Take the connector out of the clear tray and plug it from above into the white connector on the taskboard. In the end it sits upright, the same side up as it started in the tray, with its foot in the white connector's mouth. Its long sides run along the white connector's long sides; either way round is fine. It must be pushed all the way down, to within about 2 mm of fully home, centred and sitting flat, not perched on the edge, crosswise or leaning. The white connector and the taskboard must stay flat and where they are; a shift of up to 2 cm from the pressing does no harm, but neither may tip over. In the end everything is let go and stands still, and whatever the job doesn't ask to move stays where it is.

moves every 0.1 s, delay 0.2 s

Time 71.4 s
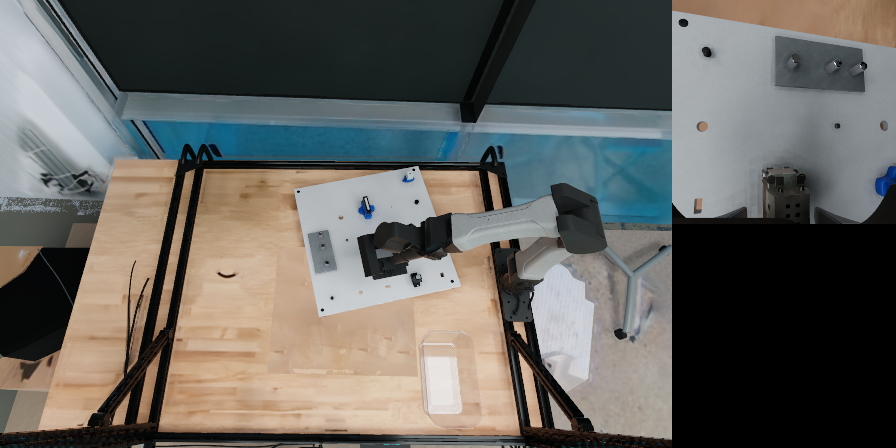C566 R534749340450586512480475595057

R501499502
R501499502
R502492501
R504486499
R510473498
R515459497
R518451497
R521451498
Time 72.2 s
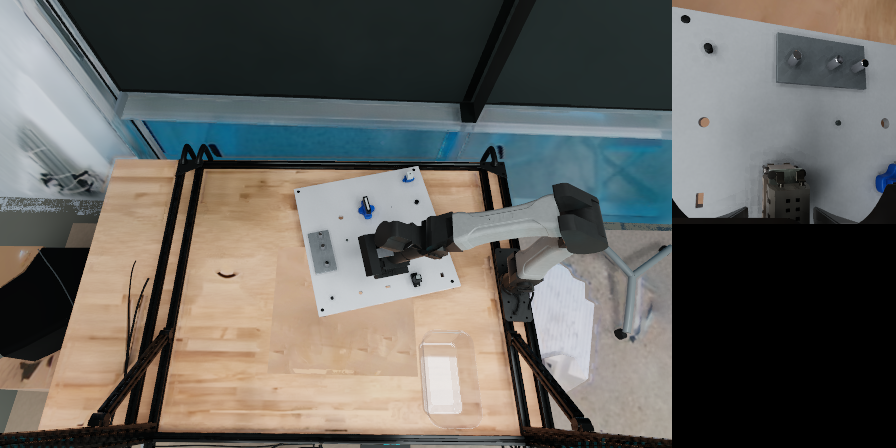C566 R536747340452587512480476595057

R523463498
R524473498500500496500
R518483498500500496500
R513488499500500497500
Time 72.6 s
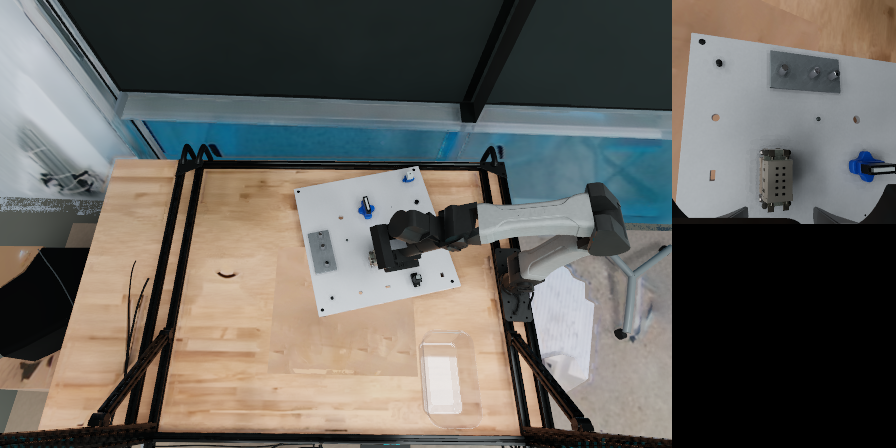C566 R540735340448585512481474595057

R508490499
R505490499
R504489499
R503489499
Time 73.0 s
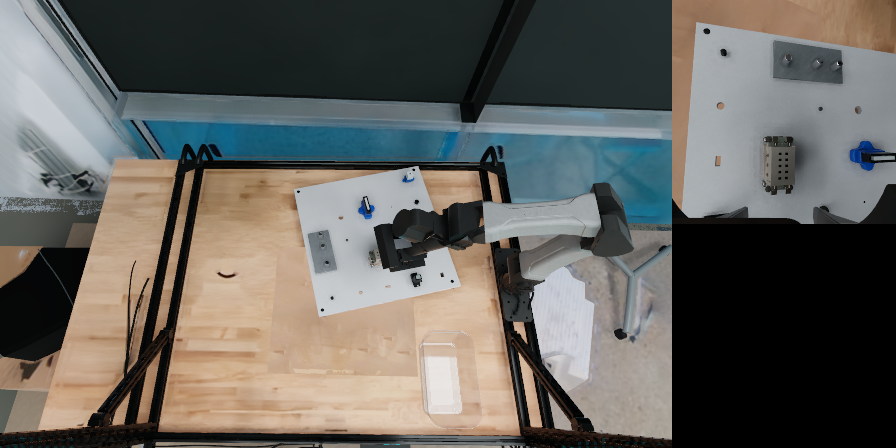C566 R542734339451586512480475595057

R502490500
R501493500
R501497500
hold
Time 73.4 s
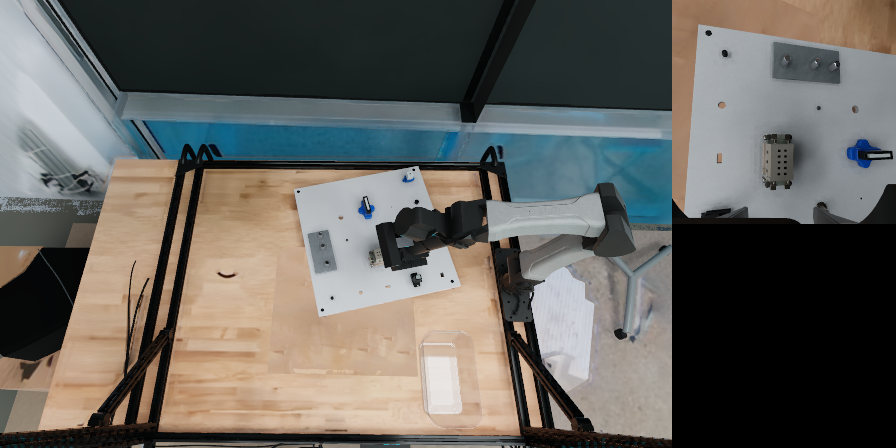C566 R543732339450586512480475595057

hold
hold
hold
hold
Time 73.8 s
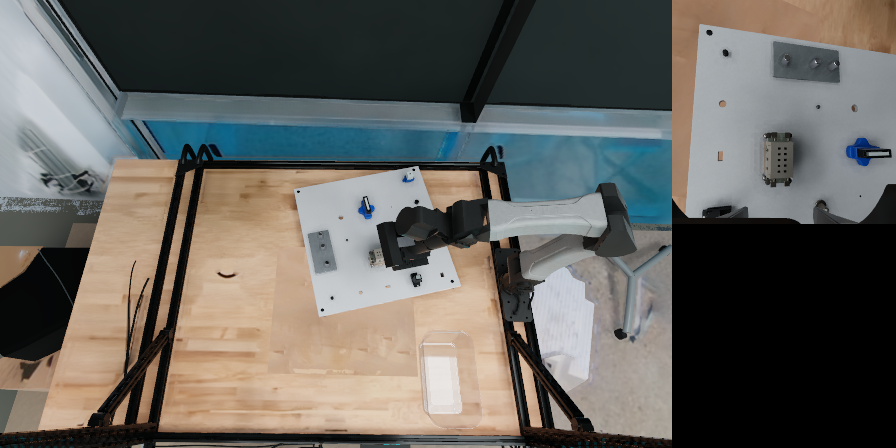C566 R543732339451586512480475595057

hold
hold
hold
hold
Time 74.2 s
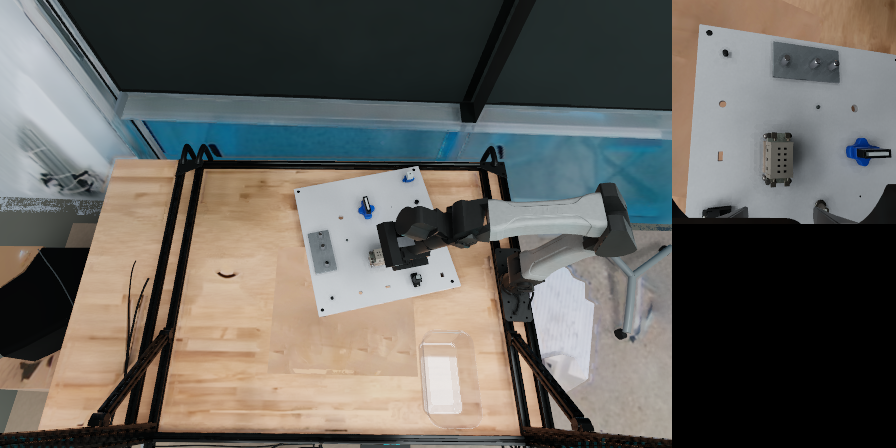C566 R543732339451586512480475595057

hold
hold
hold
hold
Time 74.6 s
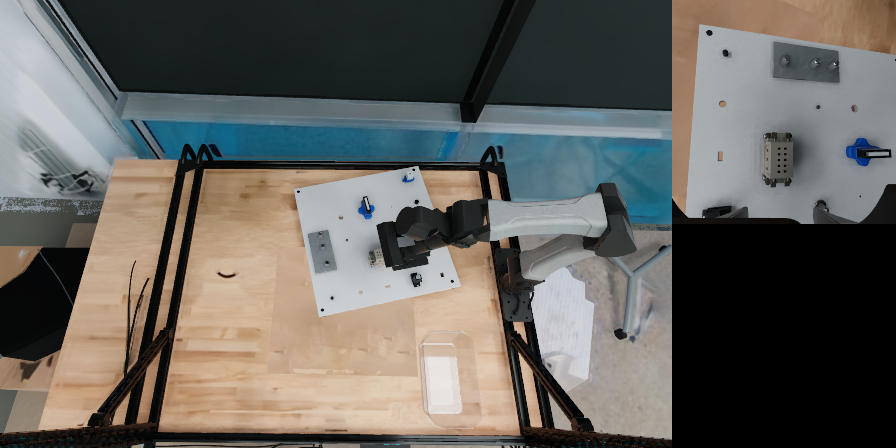C566 R543732339451586512480475595057

hold
hold
hold
hold
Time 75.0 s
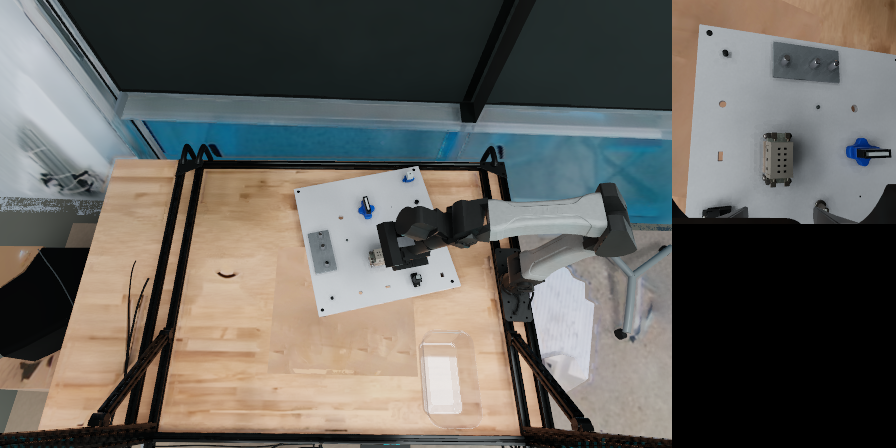C566 R543732339451586512480475595057

done
